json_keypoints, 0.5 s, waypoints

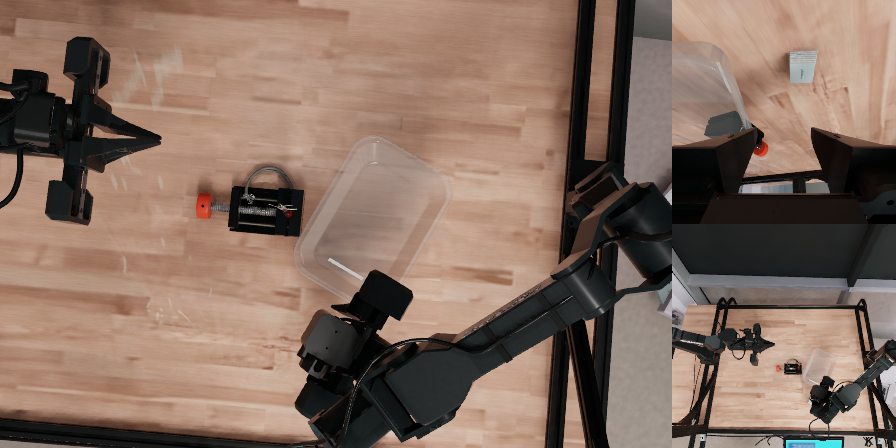R 343 198 94, 51 -23 -83, 42 91 0, 51. Camera 336 136 1054, 1 -7 -100, -100 -10 0
{"arm": {"points": [282.8, 225.3, 194.2, 328.6, 165.4, 94.3, 358.2, 230.1, 94.4]}}

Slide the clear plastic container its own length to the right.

{"arm": {"points": [264.9, 183.7, 169.6, 322.5, 118.0, 80.0, 352.0, 182.9, 79.7]}}
